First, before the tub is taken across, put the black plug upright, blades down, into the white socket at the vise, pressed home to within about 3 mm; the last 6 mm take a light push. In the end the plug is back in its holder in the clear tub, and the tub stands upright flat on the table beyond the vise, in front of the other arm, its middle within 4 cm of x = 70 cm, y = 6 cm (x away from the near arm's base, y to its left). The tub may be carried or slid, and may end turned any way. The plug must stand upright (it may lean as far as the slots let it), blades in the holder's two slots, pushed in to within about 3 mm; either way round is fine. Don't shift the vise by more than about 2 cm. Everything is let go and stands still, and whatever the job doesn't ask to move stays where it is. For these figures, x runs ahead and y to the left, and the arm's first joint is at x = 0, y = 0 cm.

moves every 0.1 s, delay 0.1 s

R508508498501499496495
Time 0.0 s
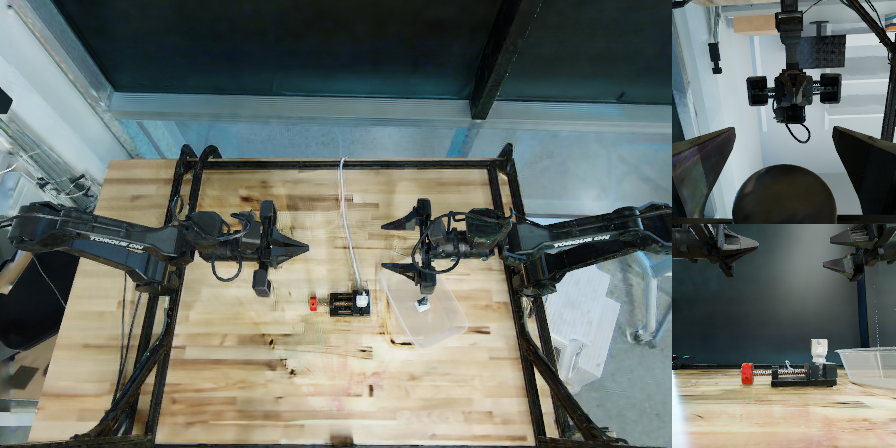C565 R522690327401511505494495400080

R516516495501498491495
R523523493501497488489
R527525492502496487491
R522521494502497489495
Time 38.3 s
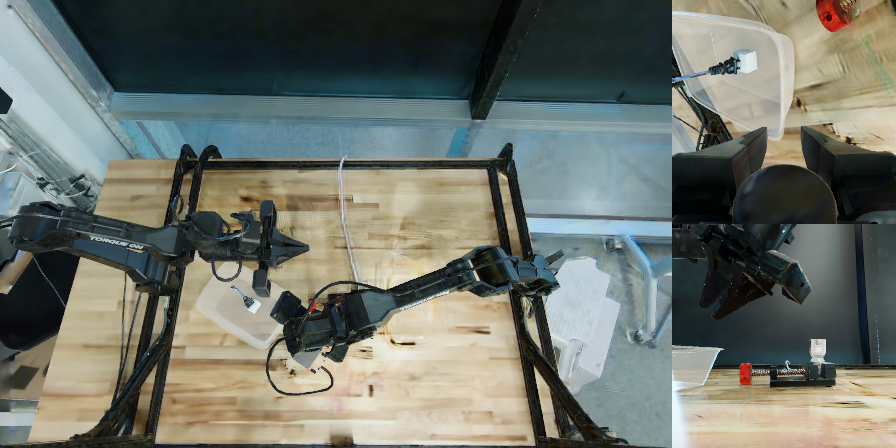C565 R475730295443581514570557457027

hold
hold
hold
hold
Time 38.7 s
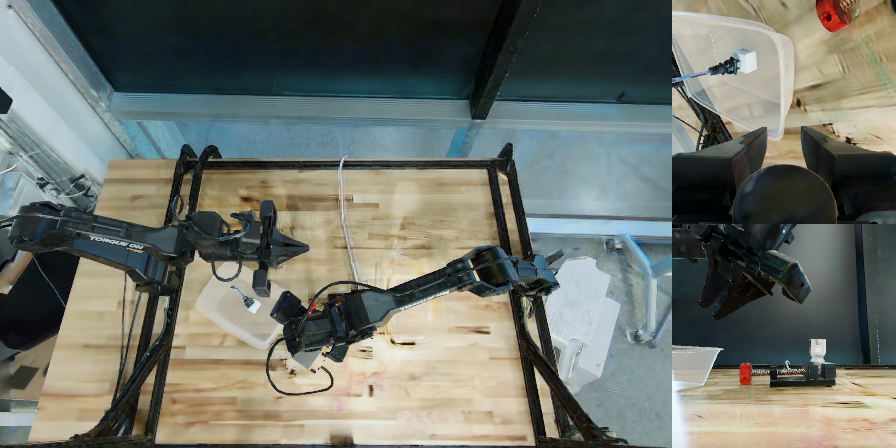C565 R475730295443581514570557457027

done
